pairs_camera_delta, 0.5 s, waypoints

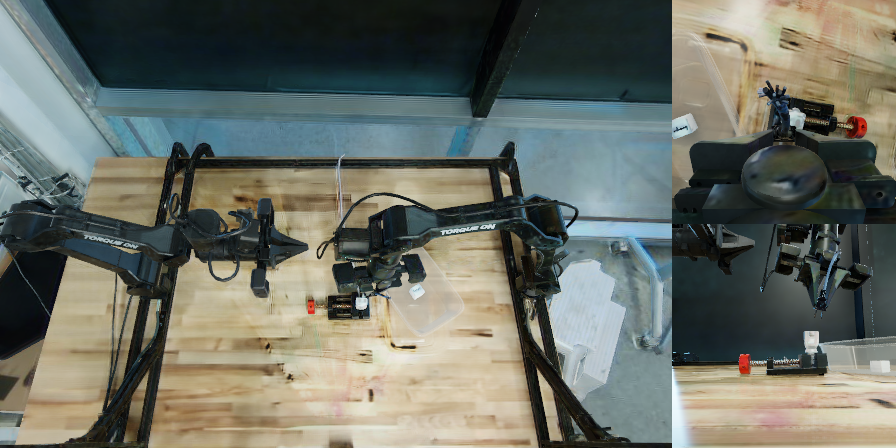R 80 146 944, -12 61 78, -97 10 -23, 19. Camera 1049, 1 -44 -90

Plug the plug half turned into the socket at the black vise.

position x=-13 y=+6 z=+2 rotation rx=-10.4 ry=+7.2 rz=+2.2 grip=-19
